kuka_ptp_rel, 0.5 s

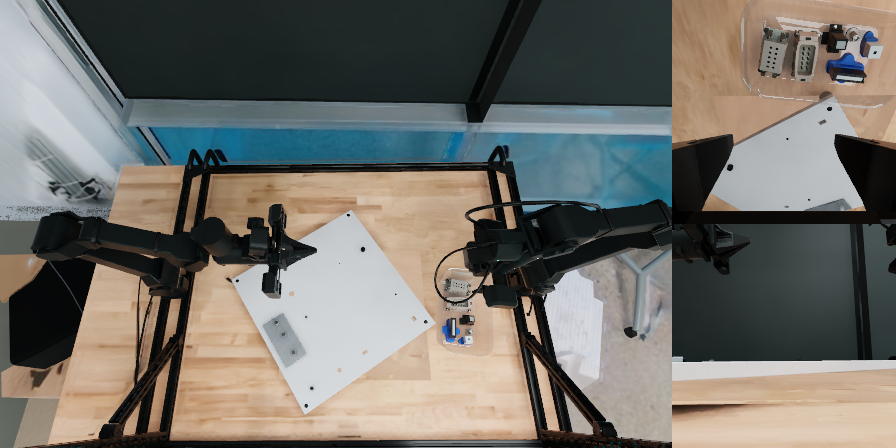R joints 9 56 59 -75 2 9, 184 23 187, 32 1 -95, 0 100 1, 79. Camera 478 300 1028, 2 -43 -90, -100 -1 -1

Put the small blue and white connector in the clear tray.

END
